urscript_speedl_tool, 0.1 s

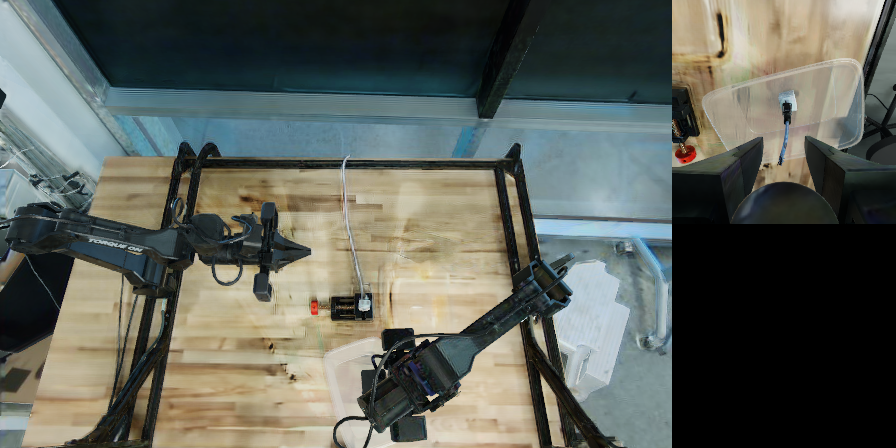R 106 872 63, -15 99 -1, 5 0 -100, 35. Camera 1034, 0 91 42, 100 1 0

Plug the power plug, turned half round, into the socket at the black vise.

speedl(in_tool([0.001, 0.018, 0.009, 0.00, 0.10, 0.04]), a=5)
rq_move(144)
